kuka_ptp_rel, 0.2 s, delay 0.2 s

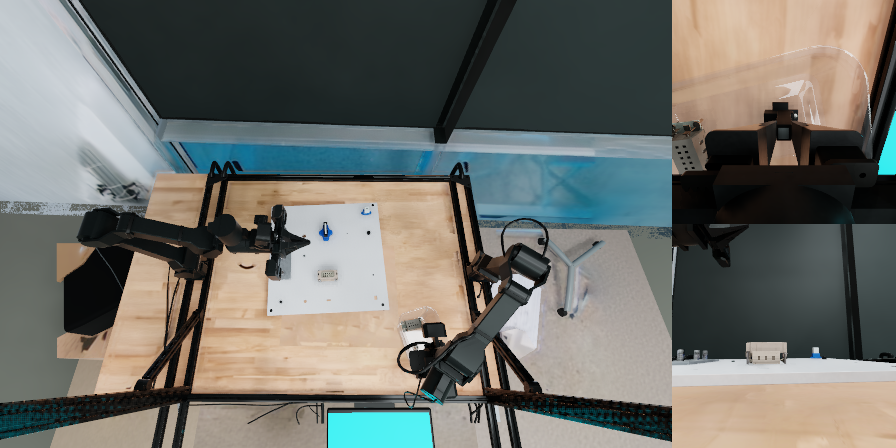R joints 55 107 69 -53 0 52, 183 267 45, 0 -1 -100, -7 100 -1, 13. Camera 463 303 1044, 0 -42 -91, -100 -2 0

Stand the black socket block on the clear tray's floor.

PTP_REL {A1 0.14, A2 -0.16, A3 -0.14, A4 -0.19, A5 0.24, A6 0.13}
GRIP(27.5)
